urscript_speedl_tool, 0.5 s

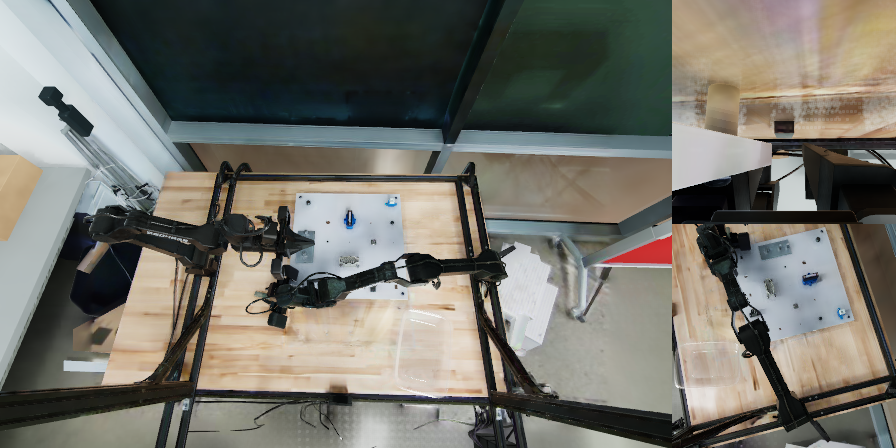R -237 989 213, -84 51 16, -19 0 -98, 31. Camera 1015, -2 91 42, 100 2 0

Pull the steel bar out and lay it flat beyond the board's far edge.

speedl(in_tool([0.001, 0.003, -0.052, -0.01, 0.01, -0.01]), a=5)
rq_move(136)
